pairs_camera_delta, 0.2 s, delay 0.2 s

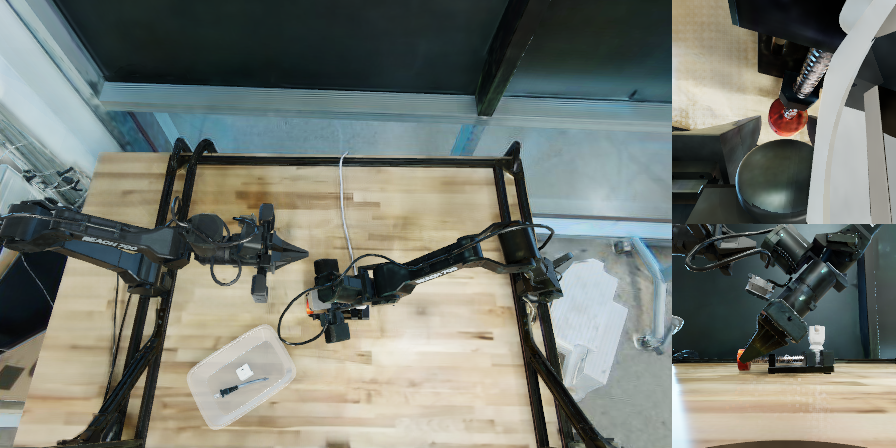R -57 192 1006, -68 29 68, 16 96 -25, 43. Camera 1025, 0 -42 -91

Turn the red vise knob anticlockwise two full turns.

position x=+1 y=+2 z=+1 rotation rx=-10.6 ry=+3.7 rz=+8.9 grip=-15
